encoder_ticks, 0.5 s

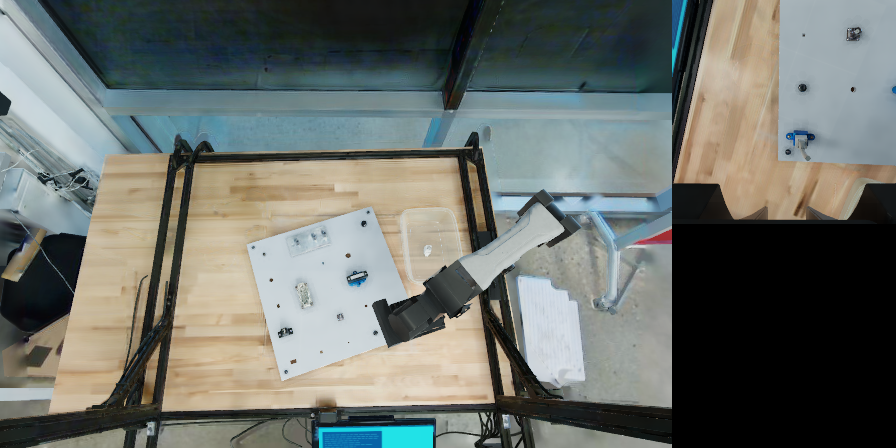R joints 33 92 84 -71 -1 15, 229 167 166, 15 11 -98, 31 -95 -6, 32. Camera 435 300 1096, 0 -37 -93, -100 2 0
2427,3091,3003,1236,2040,2224,32

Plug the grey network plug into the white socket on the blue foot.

2427,3097,3004,1257,2092,2223,34
